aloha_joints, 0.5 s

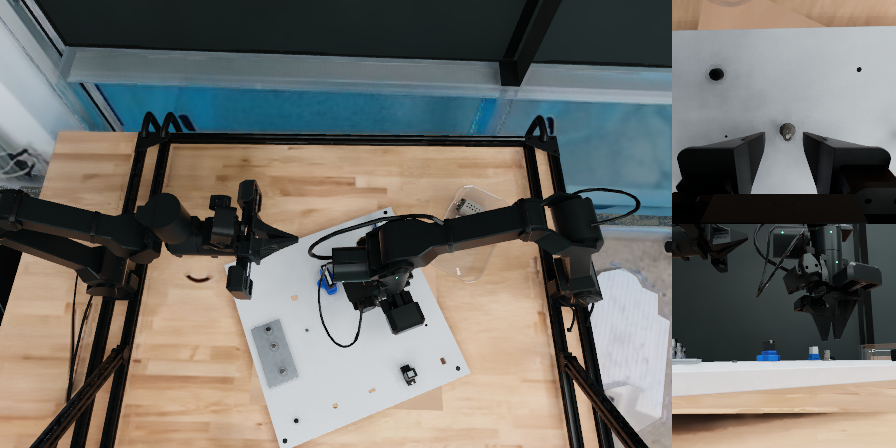R joints 5 114 90 -66 0 -17, 373 28 79, 0 -1 -100, -37 93 -1, 34. Camera 456 314 1014, 2 -42 -91, -100 -3 -1
[0.079, 1.994, 1.571, -1.153, 0.005, -0.297, 0.43]

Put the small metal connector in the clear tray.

[0.095, 2.037, 1.611, -1.153, 0.004, -0.296, 0.41]
